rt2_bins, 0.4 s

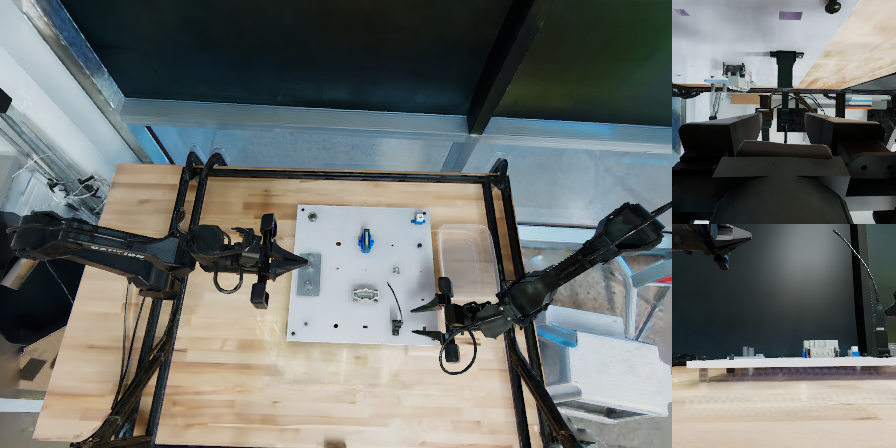R 283 74 105, 92 -1 -39, 0 100 -2, 42. Camera 476 244 1018, 0 -42 -91, -100 -2 1

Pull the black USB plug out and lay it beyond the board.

0 127 128 127 128 128 128 123
